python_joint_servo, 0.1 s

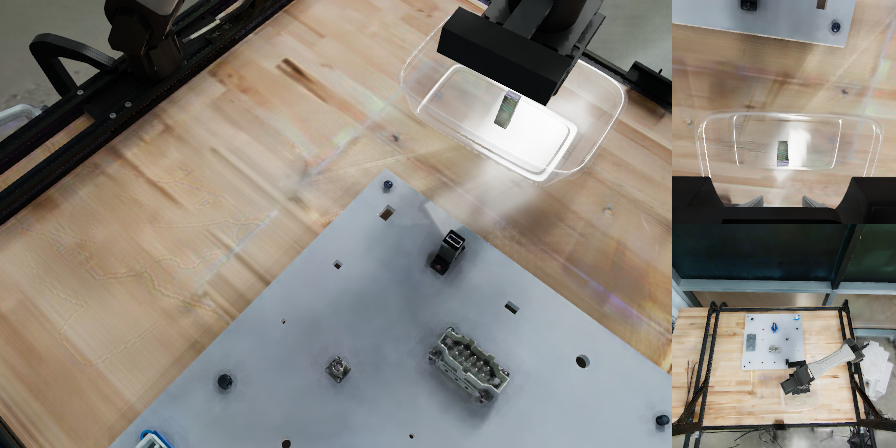R joints 25 120 110 -80 0 108, 355 214 114, -1 -1 -100, -99 -13 1, 38. Camera 481 -209 537, -30 33 -89, 74 67 -1
arm.servo_j([0.444, 2.091, 1.912, -1.405, 0.004, 1.883])
arm.gripper.move(0.038)

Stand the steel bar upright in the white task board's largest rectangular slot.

arm.servo_j([0.441, 2.091, 1.875, -1.365, 0.005, 1.887])
